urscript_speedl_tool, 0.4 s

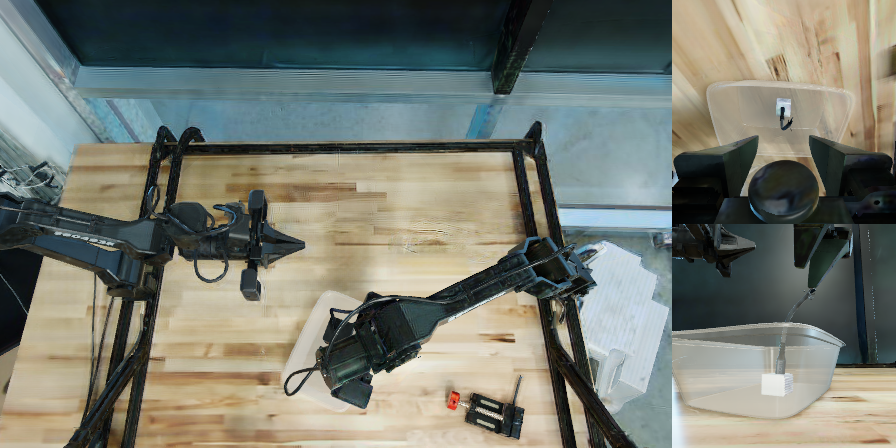R 18 890 150, -25 97 9, -35 0 -94, 55. Camera 1032, -2 91 42, 100 2 0

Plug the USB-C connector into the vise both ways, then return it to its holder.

speedl(in_tool([0.031, 0.004, -0.069, -0.01, -0.07, 0.00]), a=5)
rq_move(79)
